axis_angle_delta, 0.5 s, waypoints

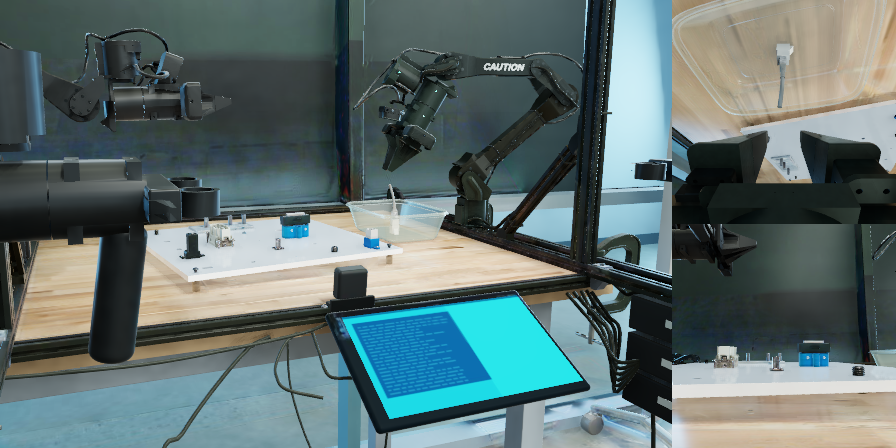R 180 -47 151, 50 -9 -86, 17 99 0, 32. Camera 802 1146 266, -38 -91 -18, -92 38 1

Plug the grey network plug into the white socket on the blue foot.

position: -1.8 -0.2 -1.5; rotation: 0.12 0.99 -0.08 5.0; gripper: 3.2
